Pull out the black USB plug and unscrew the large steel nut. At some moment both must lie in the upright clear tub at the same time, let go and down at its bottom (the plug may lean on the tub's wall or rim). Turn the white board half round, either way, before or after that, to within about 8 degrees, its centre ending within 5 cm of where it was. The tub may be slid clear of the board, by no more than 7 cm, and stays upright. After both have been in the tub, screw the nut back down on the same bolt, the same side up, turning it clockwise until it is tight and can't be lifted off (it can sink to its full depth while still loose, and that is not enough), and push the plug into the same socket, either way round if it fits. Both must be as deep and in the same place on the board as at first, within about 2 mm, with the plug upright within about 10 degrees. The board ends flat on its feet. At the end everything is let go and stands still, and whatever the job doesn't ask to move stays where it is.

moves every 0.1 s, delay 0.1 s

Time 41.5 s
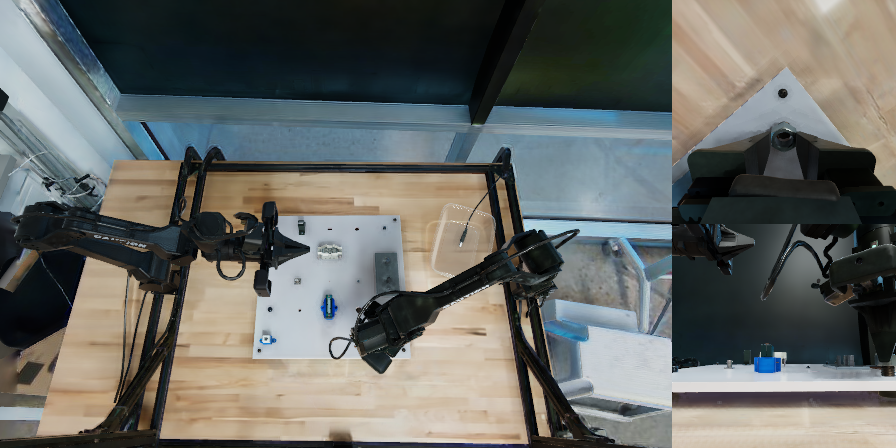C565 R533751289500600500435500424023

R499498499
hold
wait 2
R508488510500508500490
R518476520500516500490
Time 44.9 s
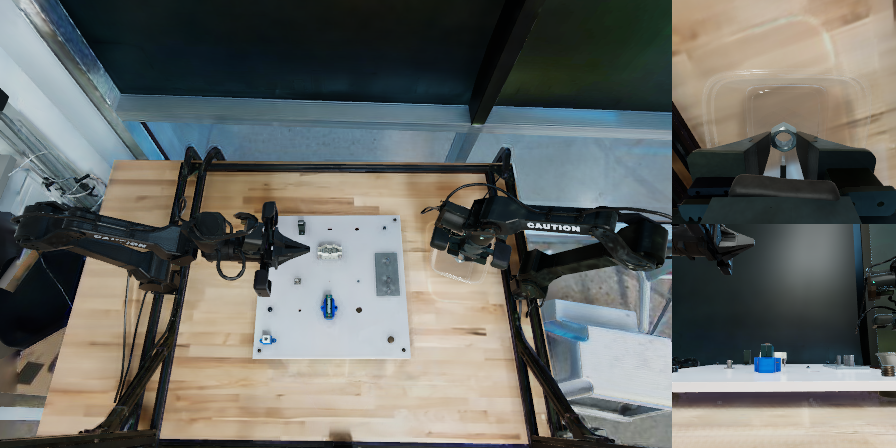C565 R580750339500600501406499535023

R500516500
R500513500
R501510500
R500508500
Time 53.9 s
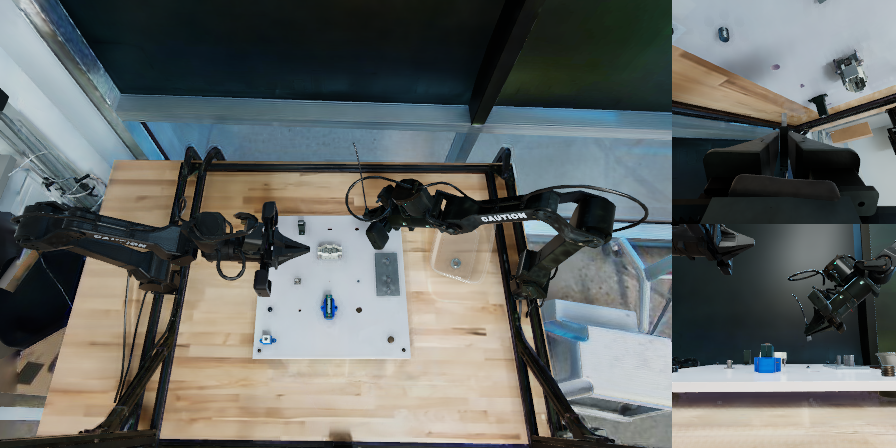C565 R516734363426560531450481416007

R462495501509483506493
R462496501509483506493
R478497501506490504493
R478497501506490504493
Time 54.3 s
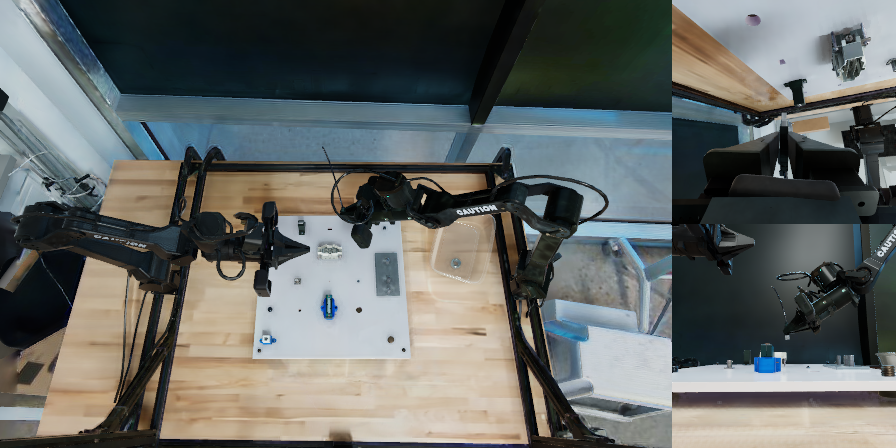C565 R501733364416550519472488405007

R470498501507487505493
R464497500509483506493
R466498500509483506493
R480500500505490503493
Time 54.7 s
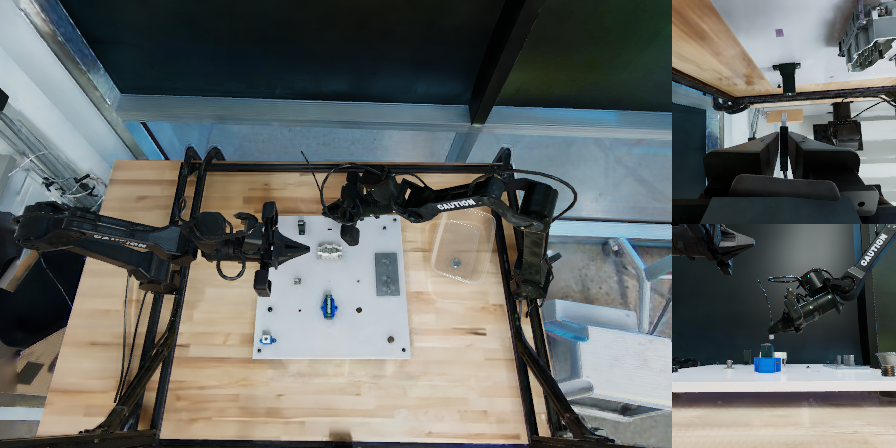C565 R489732365410543507491496400007

R483502499502496501493
R481505500
R480505499501499500493
R488503499
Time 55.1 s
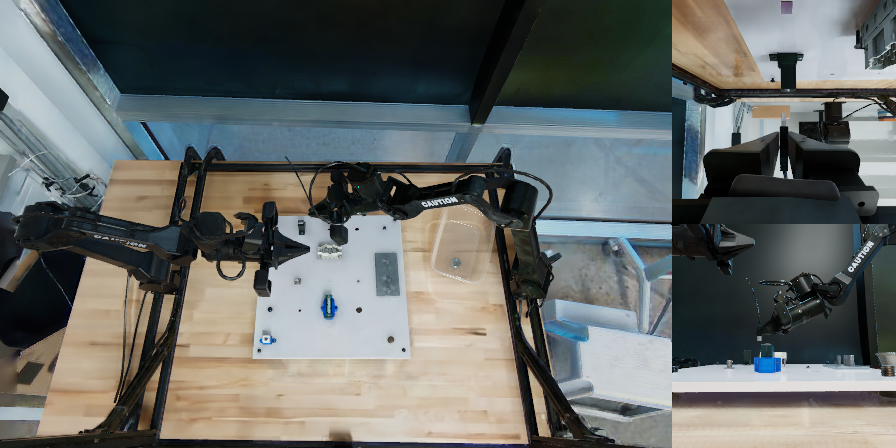C565 R481733365409541502498500400007

R491503499
R491504500
R491504499
R493503498
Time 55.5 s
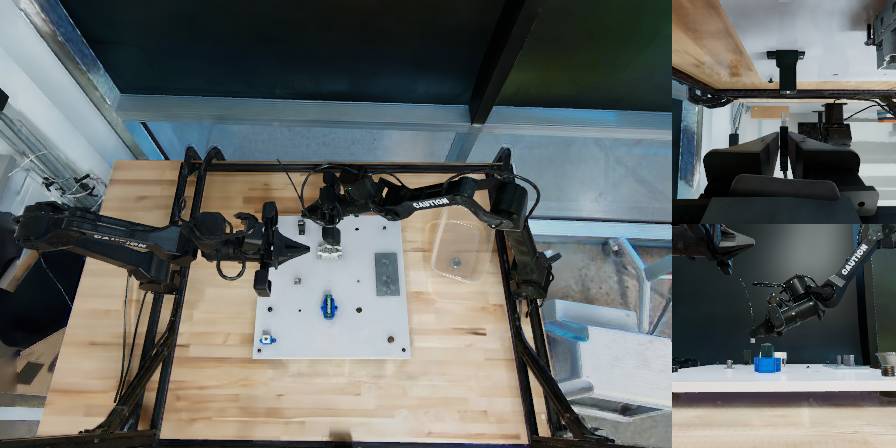C565 R477735365409541502498500400007

R494502499
R494502500
R494502500
R494504500
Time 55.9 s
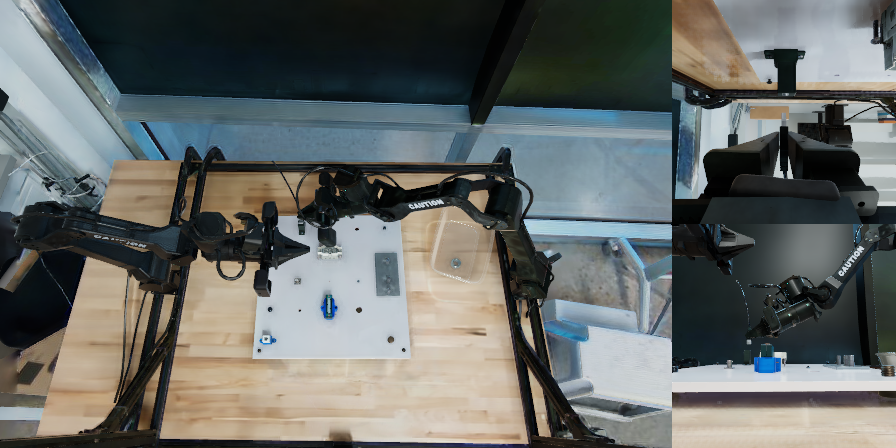C565 R475736364409541502498501400007

R496501500
hold
hold
hold
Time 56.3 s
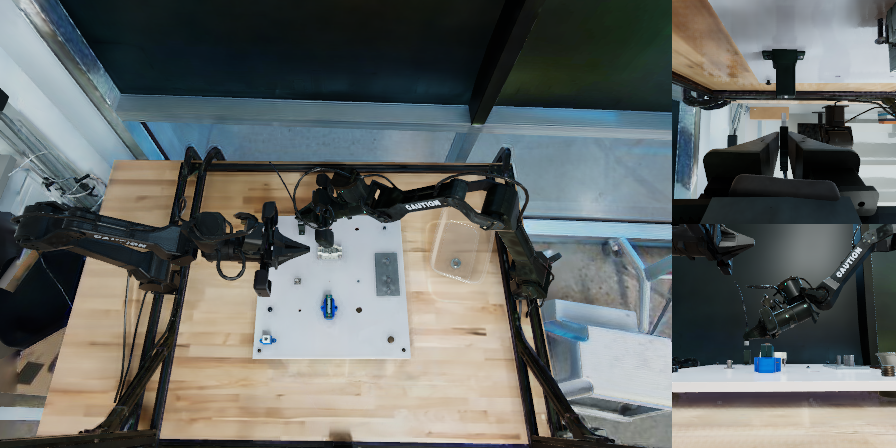C565 R473736364409542502498501400007

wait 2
R500502500
R501503499
R501504499
R501503499
R502503500
R502505500
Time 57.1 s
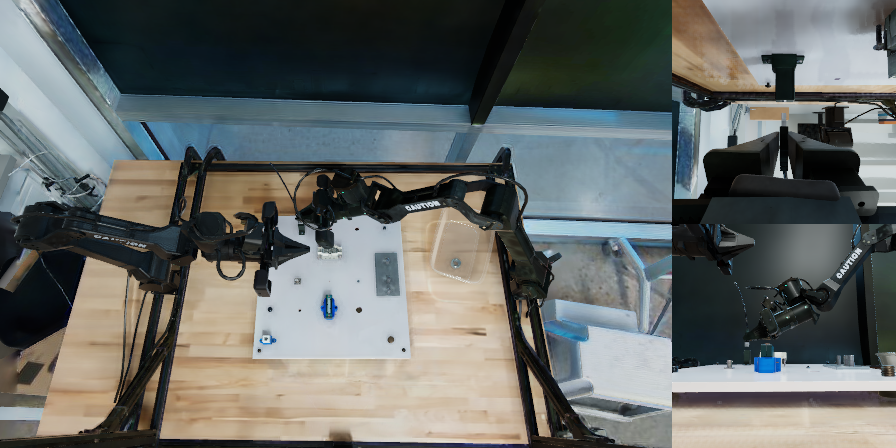C565 R474738364409542502498501400007

R501504500
R500505500
R500504500
R500505500
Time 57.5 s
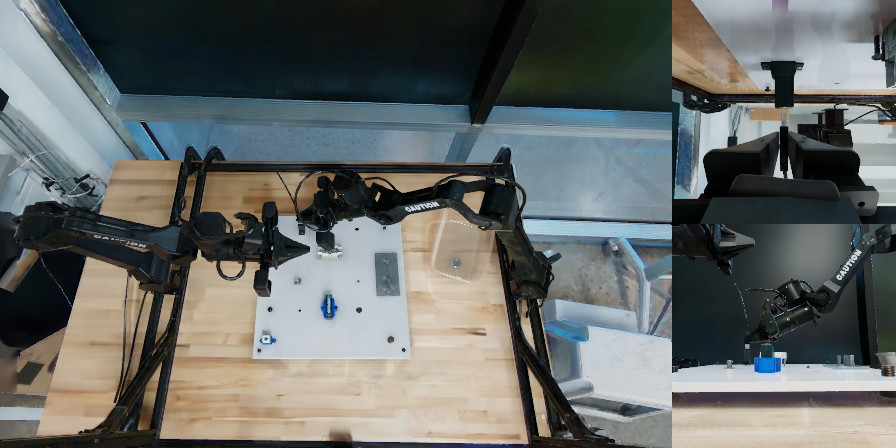C565 R474739364409542502498501400007

R501504500
R501505500
R501505499
R500503499
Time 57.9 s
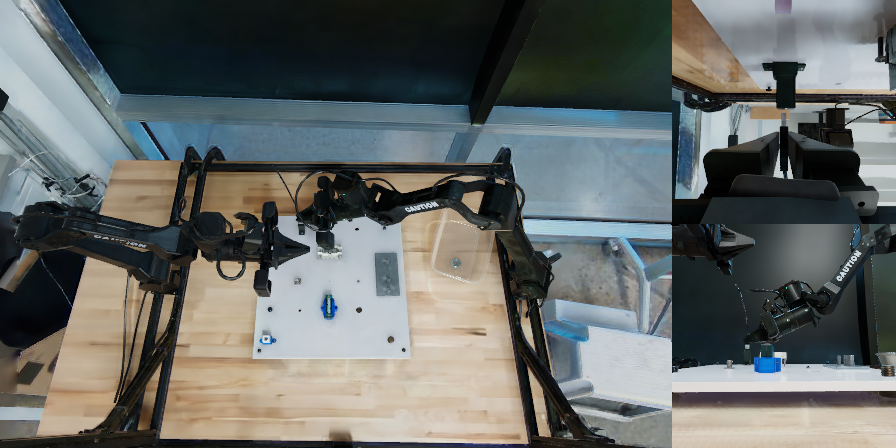C565 R474739364409540502498501400007

R501505499
R501505499
R501504499
R501504500
R501504500
R501504500
R501503500
R501504500
R501505499
R501504500
R501504499
R501504500
R501504499
R501504500
R502501500
R502498500
R502498500
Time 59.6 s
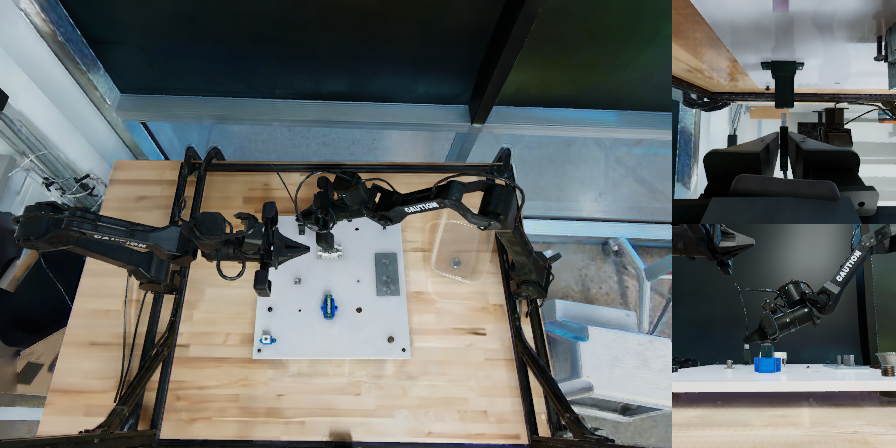C565 R474739364409541502498501400007

R502495500
R501496500
R500498500
hold
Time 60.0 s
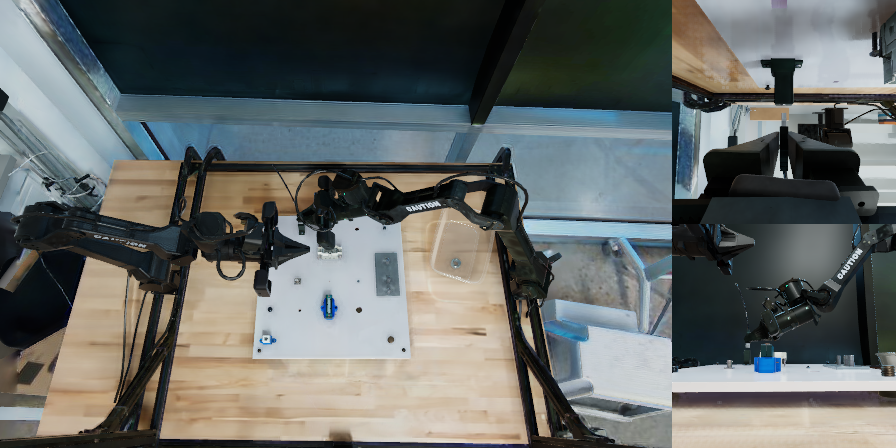C565 R474738364409542502498501400007

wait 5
R500500500
R500502499
R500503499
R500504499
R500505500
R500504500
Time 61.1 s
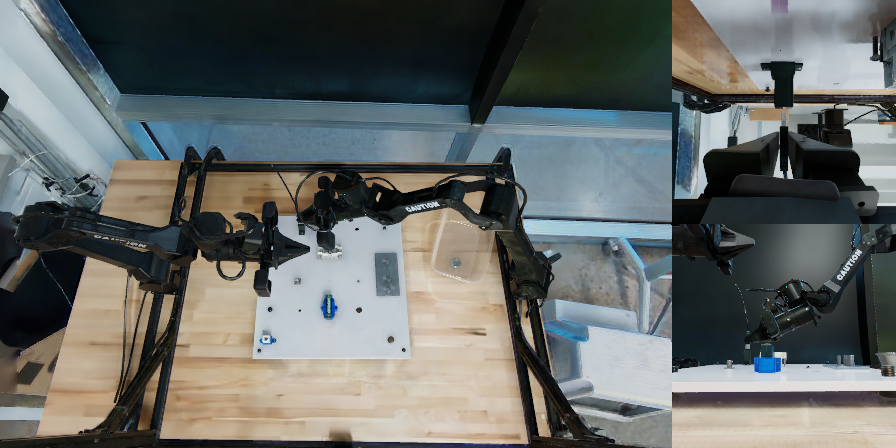C565 R474739364409542502498501400007

R500505499
R501505500
R501504499
R500503499
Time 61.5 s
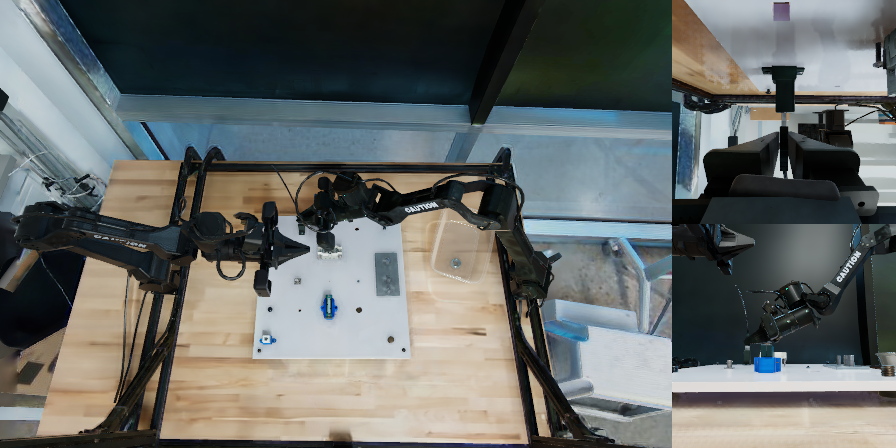C565 R474740364409541502498501400007

R501503499
R501502499
hold
hold
R501502499
hold
R501502500
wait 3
R500503499
R500505499
R501506500
R501507500
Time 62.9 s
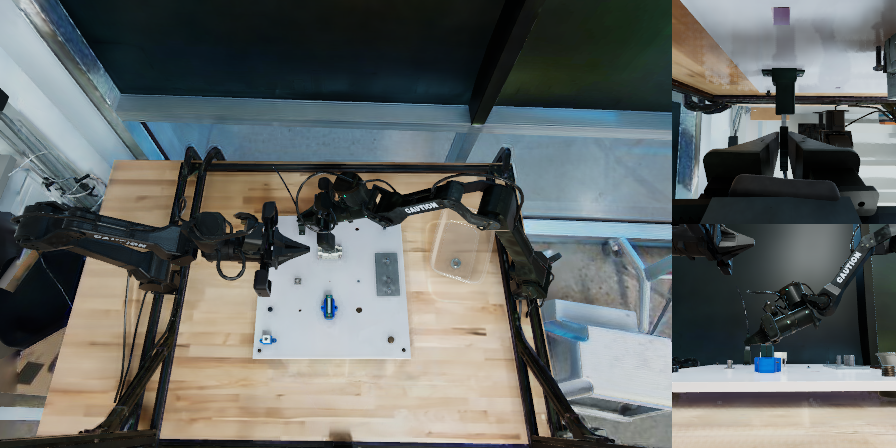C565 R474740364409541502498501400007

R501509499
R501509500
R501510500
R501512500
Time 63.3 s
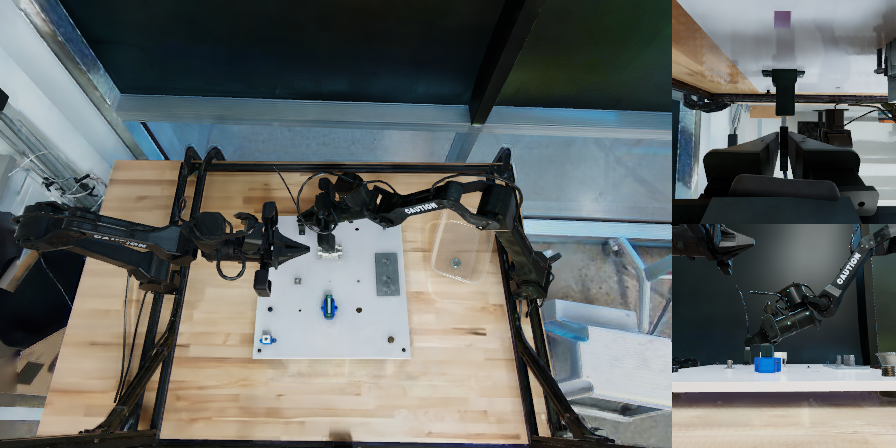C565 R474741364408539502498501400007

R502512500499500498493
R502513499
R502512499
R502510499
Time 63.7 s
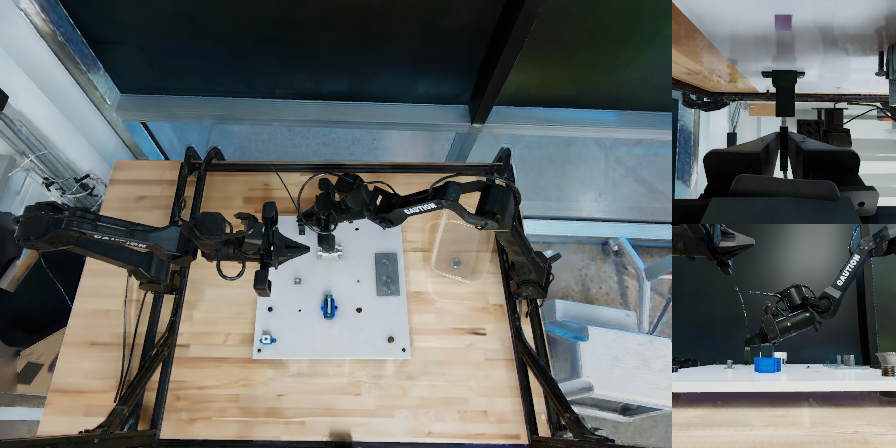C565 R474741364408538501499501400007

R502510500
R502510499
R502510499
R501510499
R502510500
R502509500
R502510499
R502509499
R502510499
R502509499
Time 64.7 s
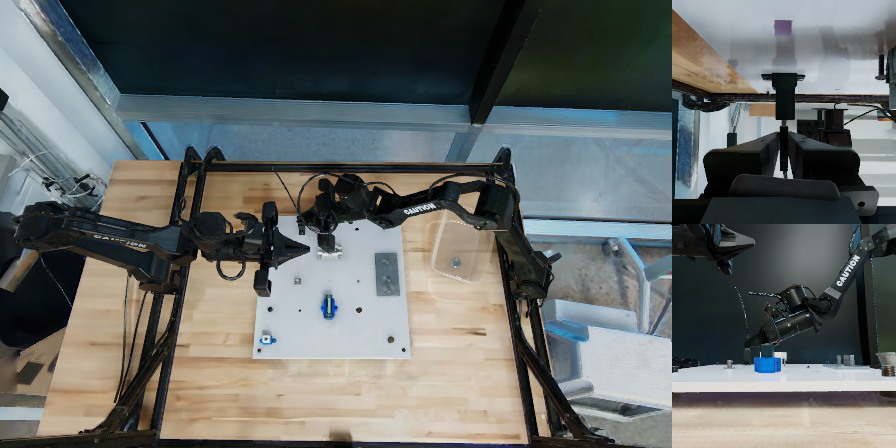C565 R474742364408538502499501400007

R502508500
R502508499
R502508500
R502508499
R502508500
R502508499
R502508500
R502507500
R501506500
R501503499
R501501500
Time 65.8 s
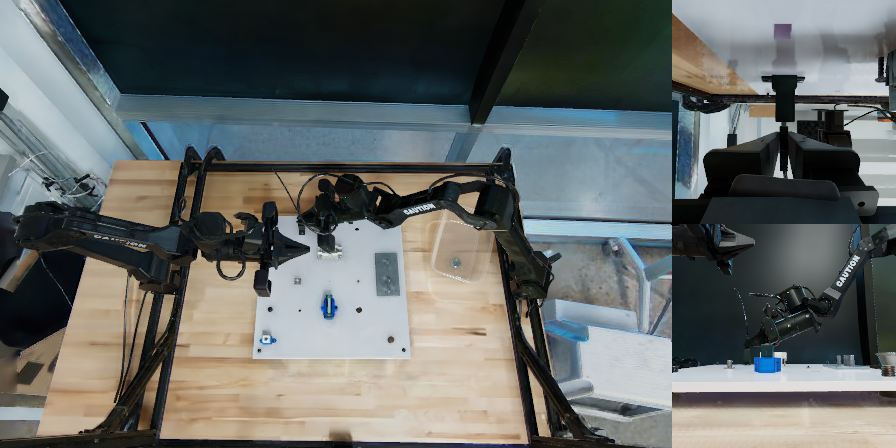C565 R474742364408539502499501400007

R501501500
R500499500
R500498500500500500493
hold
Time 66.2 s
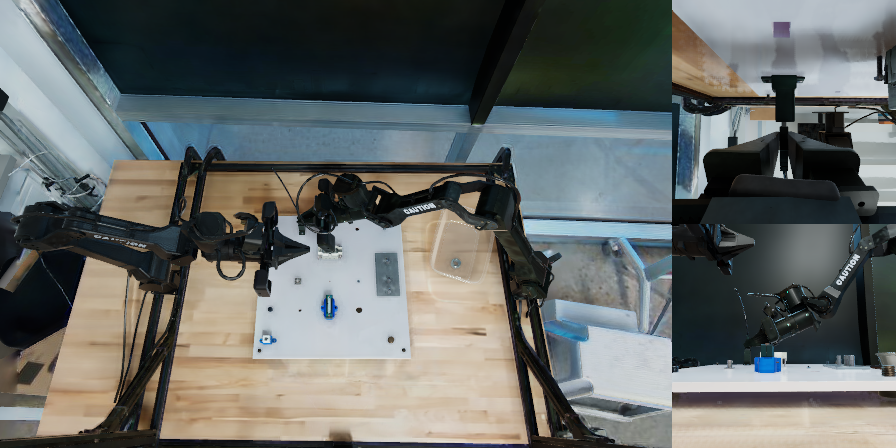C565 R474742364409541502498501400007

R501502500
hold
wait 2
R501501500500500500521
R500501499500500500521
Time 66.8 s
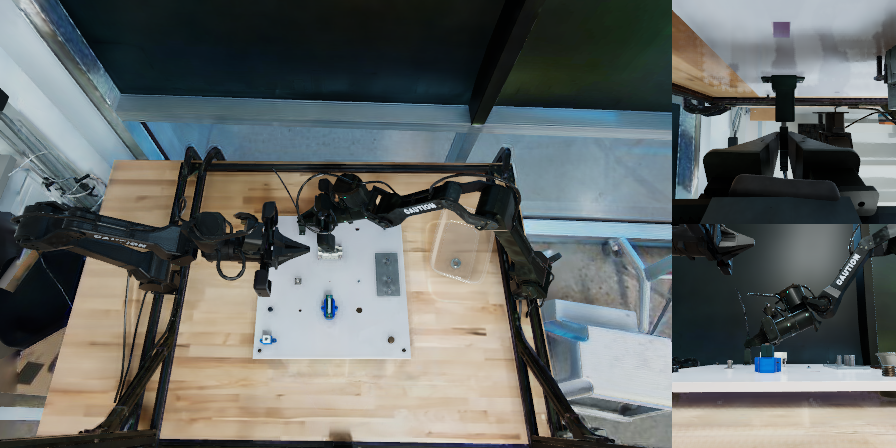C565 R474742364409541502498501400009

R500501500500500500517
R499498501
R499497502
R499497501
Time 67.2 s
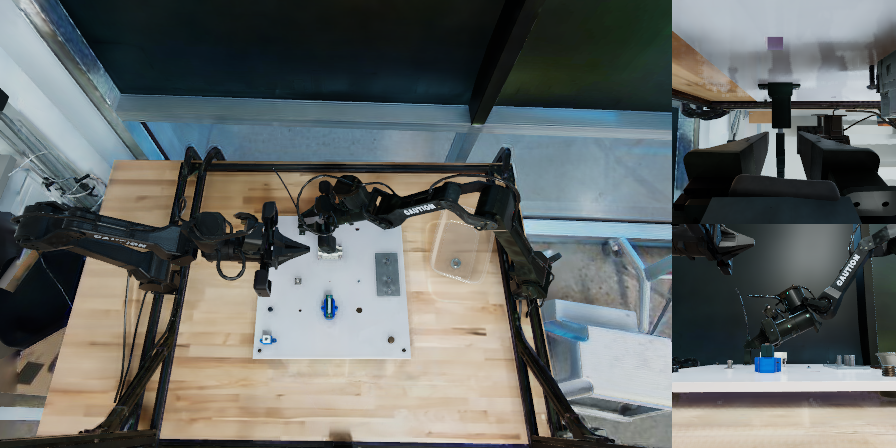C565 R475744363409542501499500400027

R499497501
R499497501
R499497501
R499497501
R499497502
R499497501
R499496501
R499498501
R499497502
R499497502
R499497502
R499497502
R499497501
R499497501
R513493501
R528488501
R535485500500501500500
R521489501
R520494499496507498500
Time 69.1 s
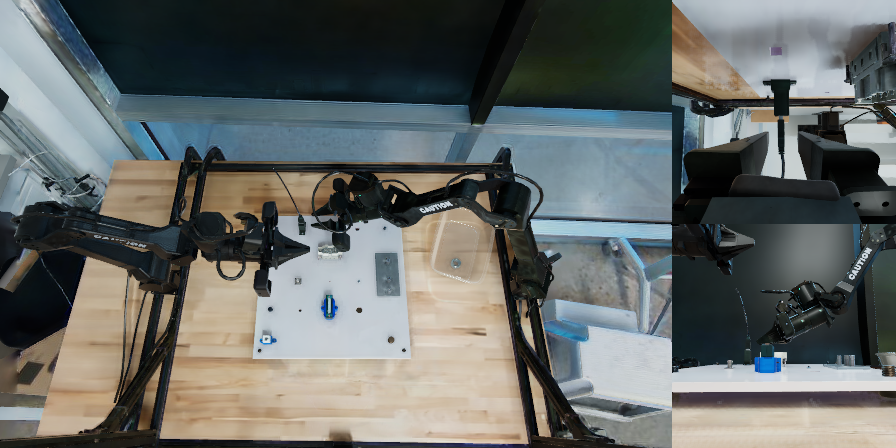C565 R485740363409542502498499400027

R526496497492512495500
R533497495489516493500
R533497495490516494500
R534499495490516494500
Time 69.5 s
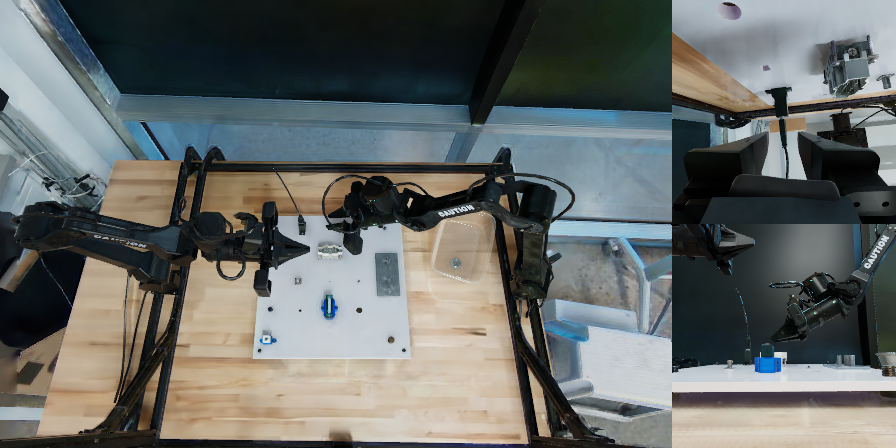C565 R496739361414549511482490402027

R533499494490516493500
R533499494490516493500
R533498494490516493500
R533498494490516494505
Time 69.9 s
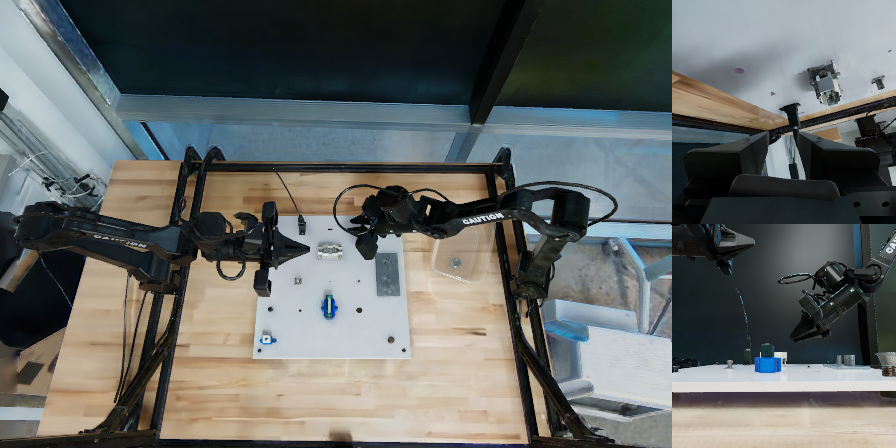C565 R509738357423560522459480411027

R534498494490516494505
R534499494490516493500
R533499494489516493500
R533499494489516494500
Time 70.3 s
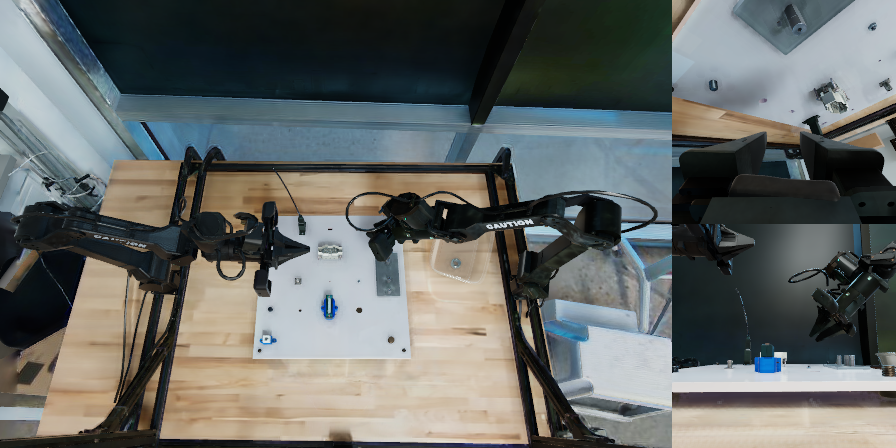C565 R523738354435570528439473426032

R533498494490516494500
R533498493490516493500
R534499493490516493500
R533498493490516494500
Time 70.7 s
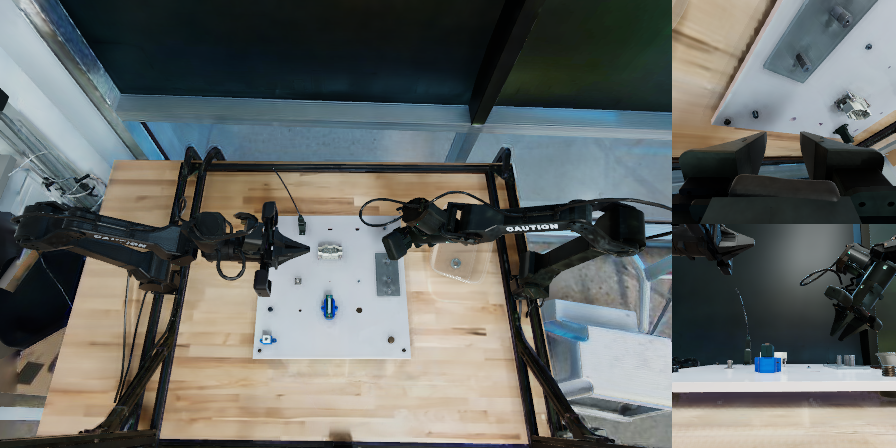C565 R537738351449581530421471446032

R533499493490516494500
R533499493490516493505
R533498493490516493505
R533498493490516494500
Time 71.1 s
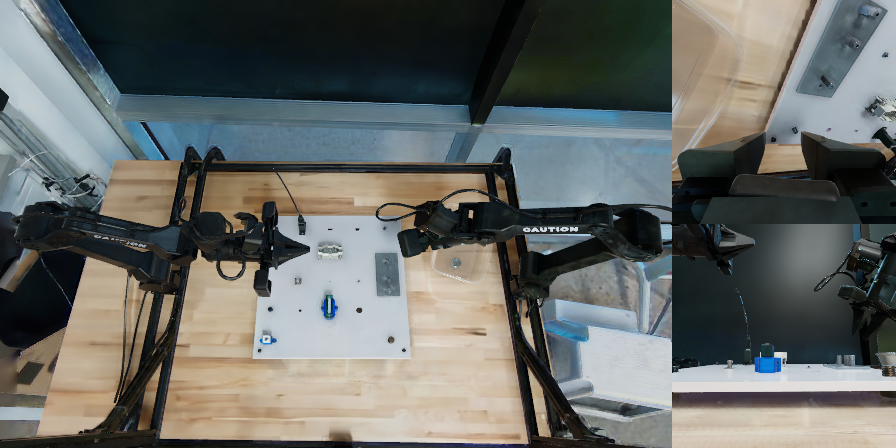C565 R551738347464589528409473469034

R533498493490516494500
R532498493489516494500
R532499492489515494500
R532499493490515494500
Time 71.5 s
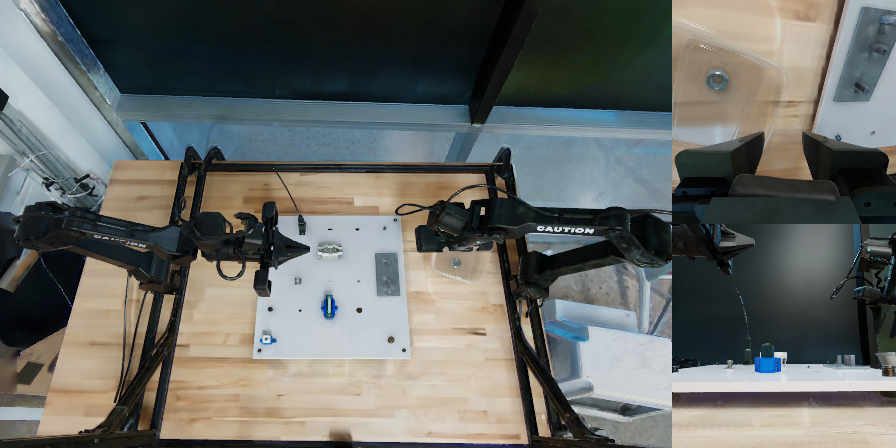C565 R565737343479595521402480493036

R531499493490515494500
R518499496494510496500
R515502497494510496500
R515505497494511496500
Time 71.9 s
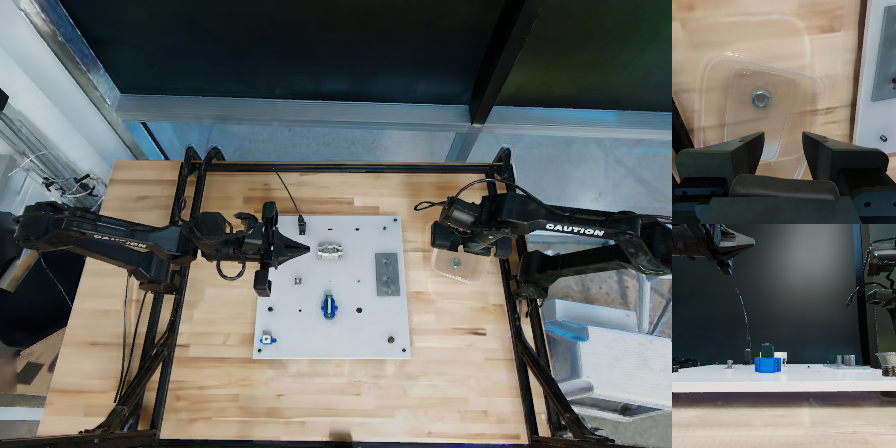C565 R575737341489599512402487513036

R514505497494510496500
R506507498496507498500
R501509500497505499500
R500510501497505498500
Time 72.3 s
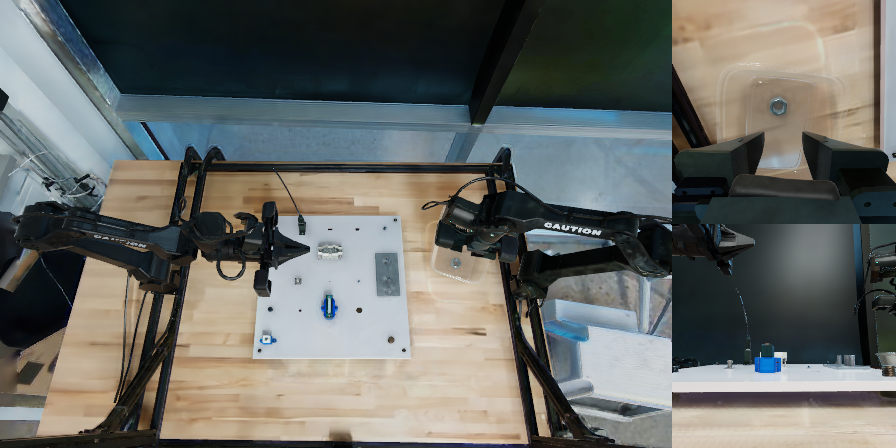C565 R580740339495600506403494525036

R500508501498504499500
R499506501498503499500
R499505500498503499500
R499505501498503500500
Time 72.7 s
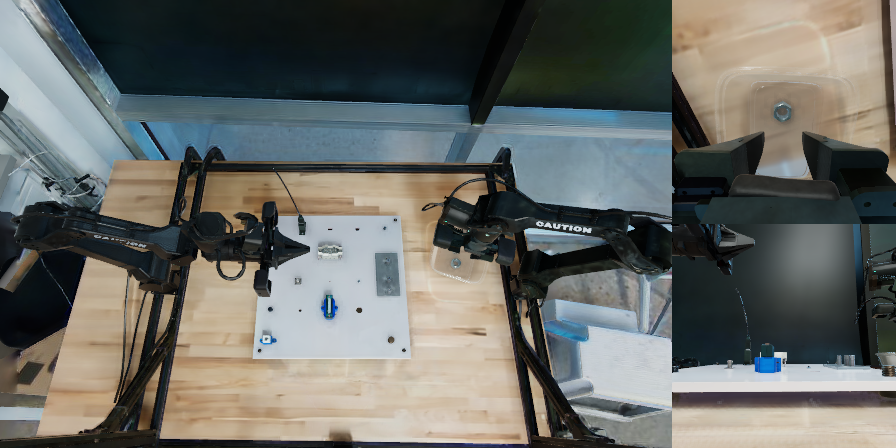C565 R580744339498600502405498530036

R500505501499503500500
R500504501499503500500
hold
hold
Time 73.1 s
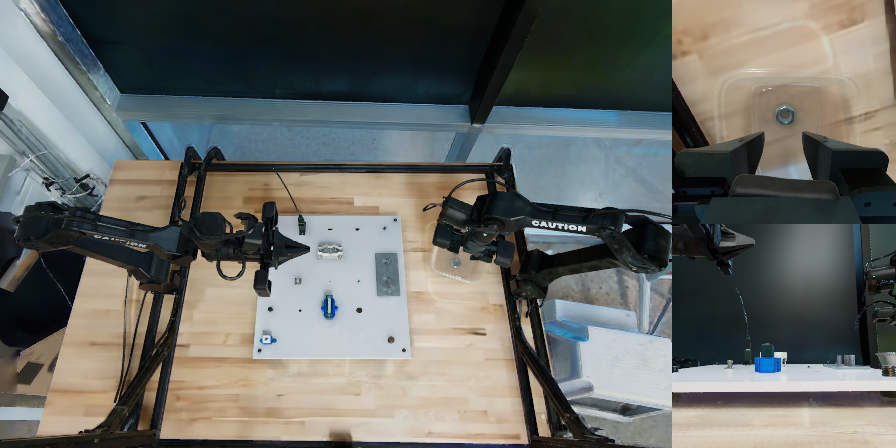C565 R580746339499600500406499534036

R498499501
R498499501
R499499501
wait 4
R499510501
R499520500
R499515500
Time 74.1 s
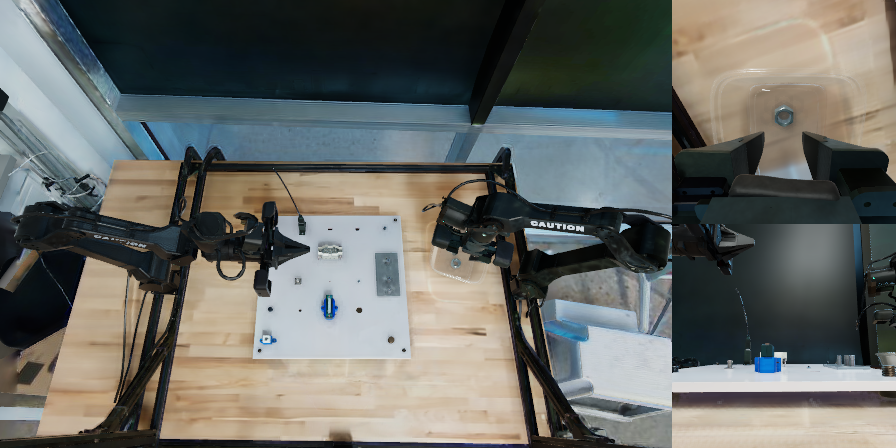C565 R580748339499600500406499534036

R500513500
R499514501
R500516500
R499509500
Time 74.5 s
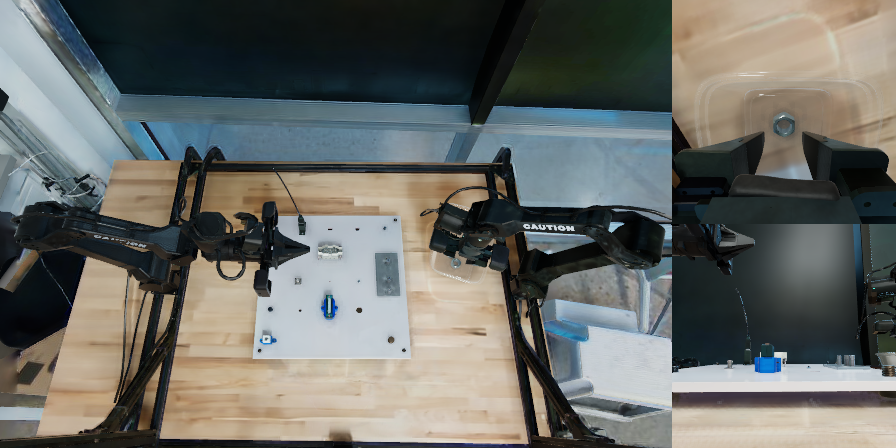C565 R580754339499600500406499534036

R500507500501500499500
R499507501
R500508500
R500507500
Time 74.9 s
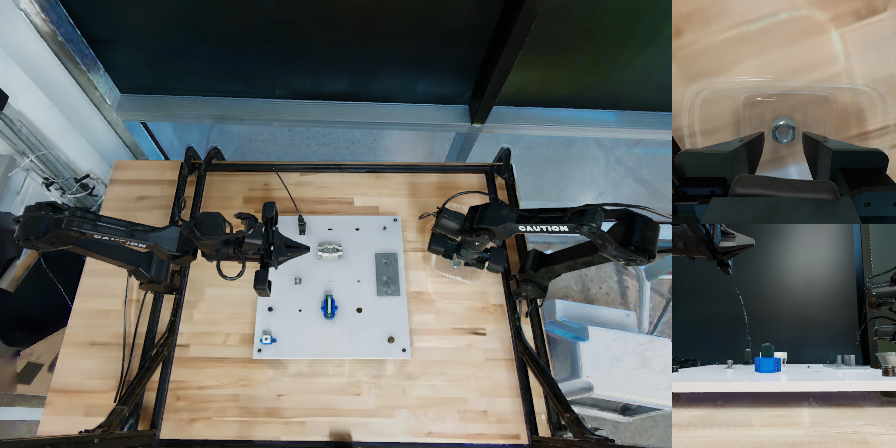C565 R580757339500600501406499534036

R500506500
R500506501
R500506501
R500505500
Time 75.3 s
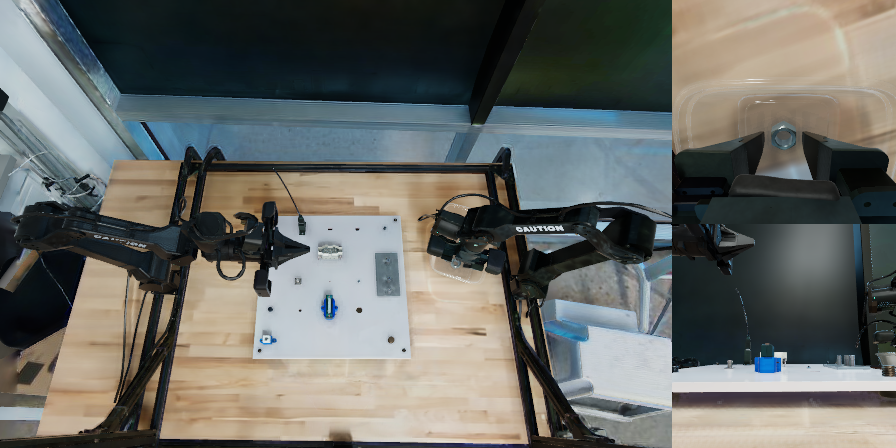C565 R580760339500600501406499534036

R500502501500500500463
R500500501500500500463
R500500500500499500476
R499500500500499500477
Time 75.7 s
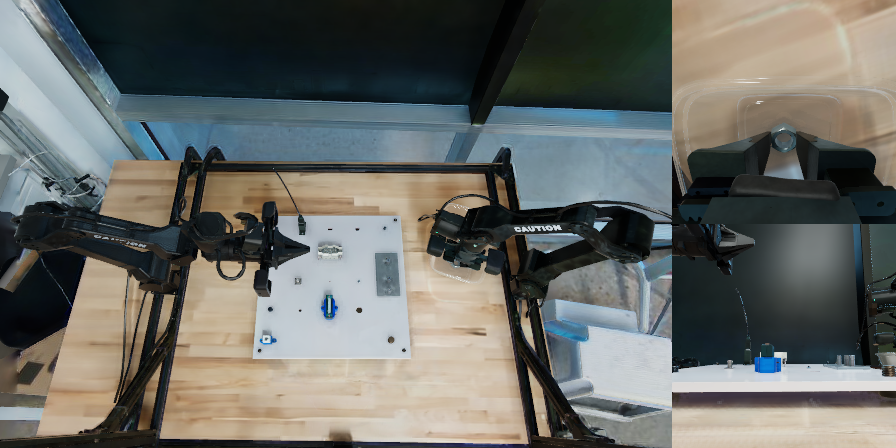C565 R580761339500600501406499535023

R500500500500500500477
R500499501500501500477
R500499500
hold
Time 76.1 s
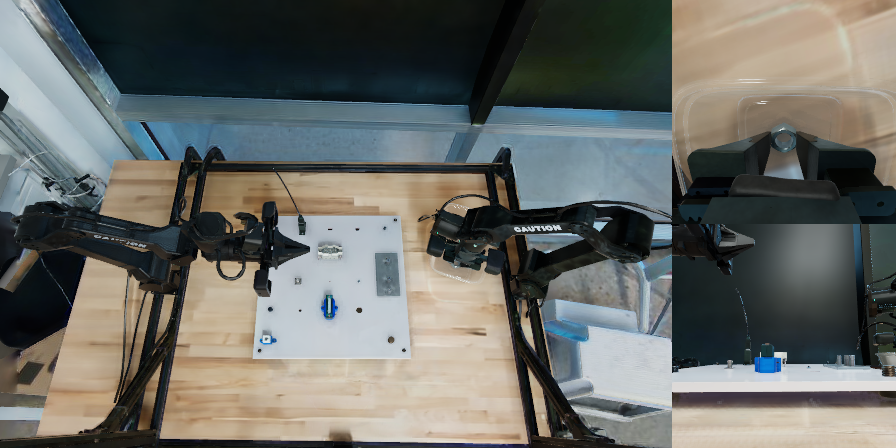C565 R580761339500600501406500534023

hold
hold
R499477501500496501490
R499454500500492500490
R496451495500489500490
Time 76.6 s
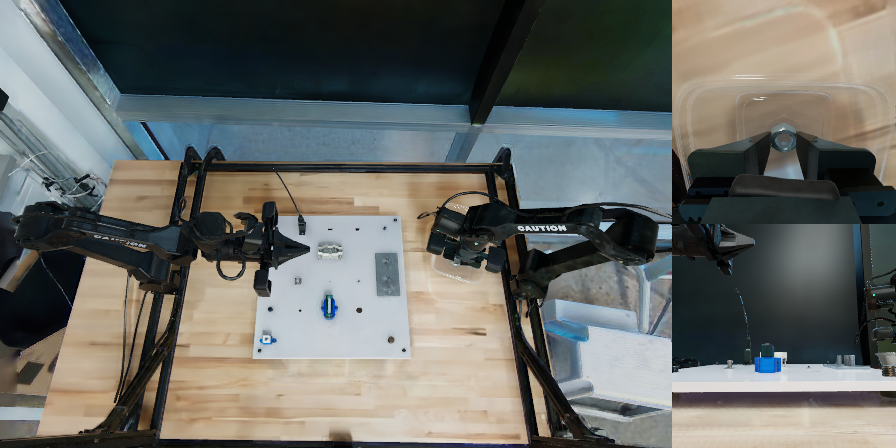C565 R580755339499600501405499532023

R492459490501488500490
R484476483501484501490
R480488477500481500490
R476497474500481500490
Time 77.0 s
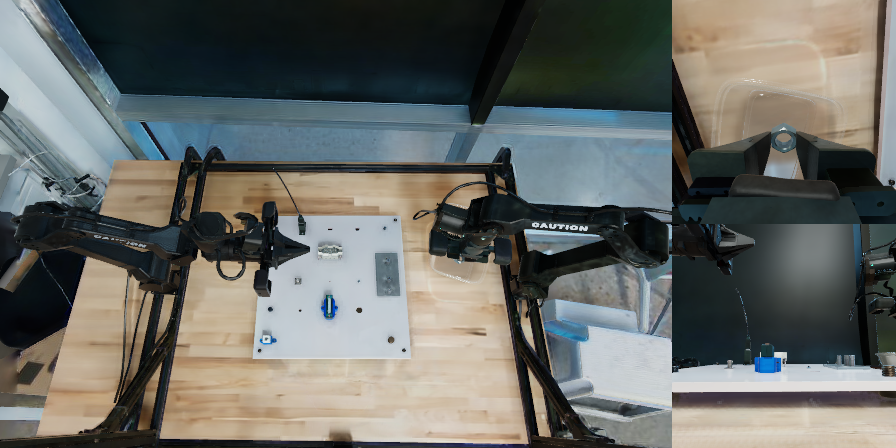C565 R576741334499600501401499513023

R475499473501481500490
R484500483500488500490
R484500483500489500490
R479499478500485500490
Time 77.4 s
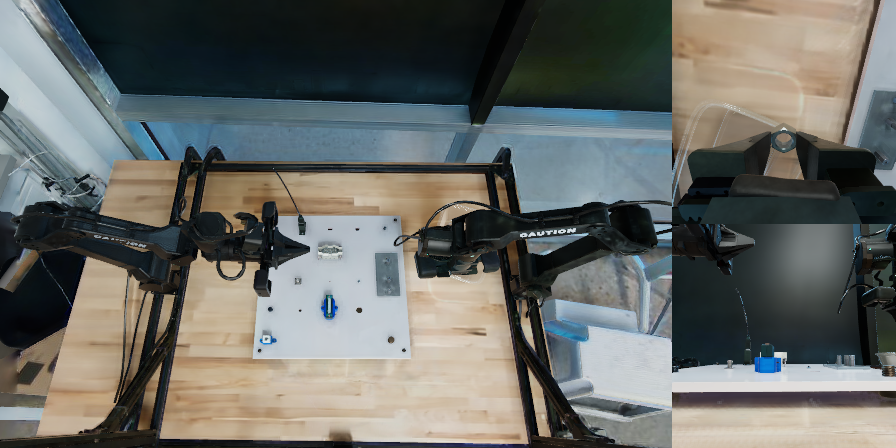C565 R567741326499600501400499490023

R484499482500488500490
R484500483501488500490
R480500478501485500490
R484499481500488500490
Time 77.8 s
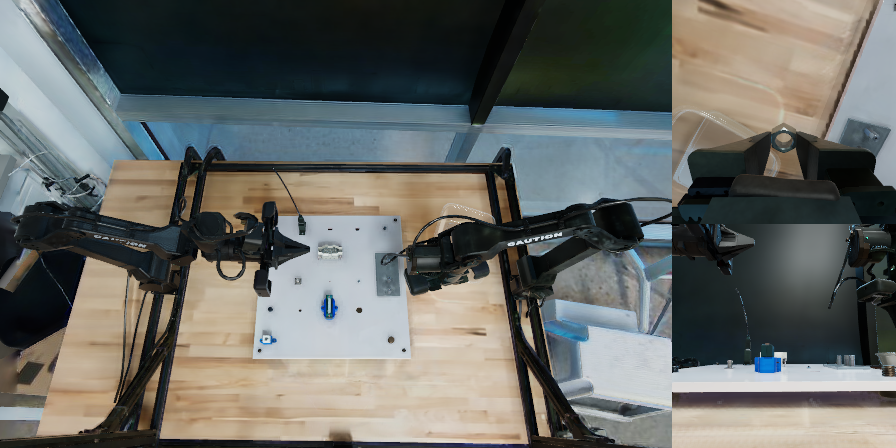C565 R560741318499600501404500472023

R484500482500488500490
R480500478500485500490
R484500482500488500490
R483500483500488500490
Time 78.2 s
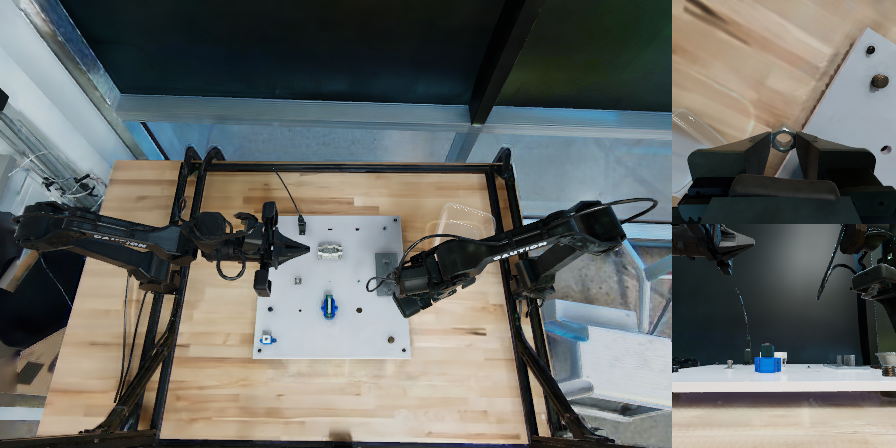C565 R553741310499600501411499454023

R480500478501485500490
R484499482501488500490
R484501482500487500490
R480502478500484500490
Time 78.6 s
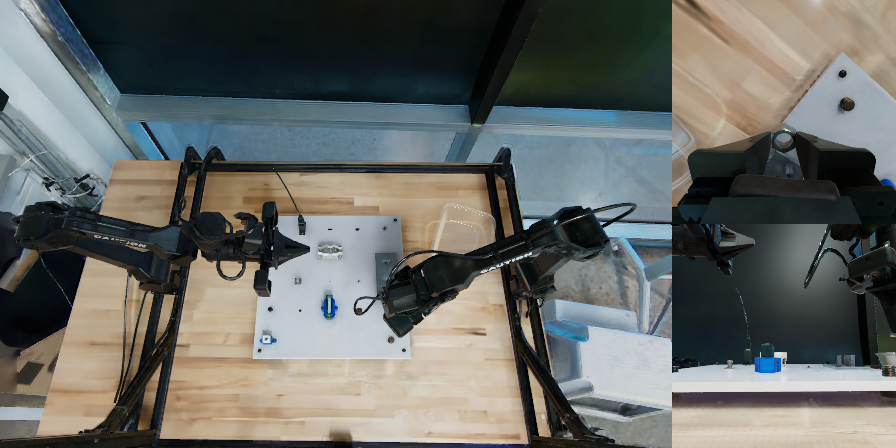C565 R546741303499600501420500440023

R478505475500486500490
R480507479500492501490
R485508484500497500490
R492505491
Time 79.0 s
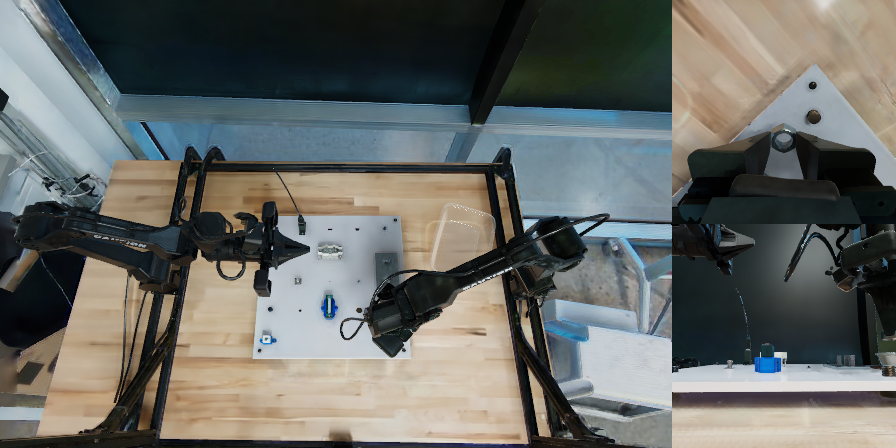C565 R538744295499600500431500428023

R494505493
R494507493
R492507492
R494506494
